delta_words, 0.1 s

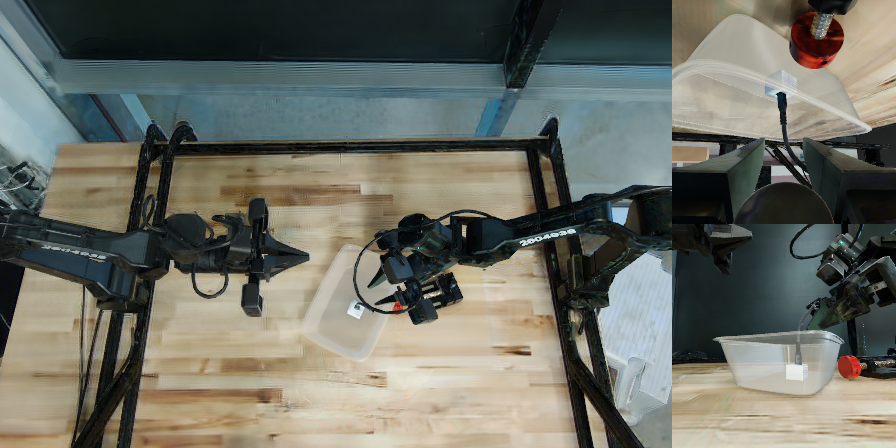R 63 955 279, -71 65 -27, 36 0 -93, 32. Camera 1043, -2 91 41, 100 2 0

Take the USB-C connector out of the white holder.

R right 0 close 1
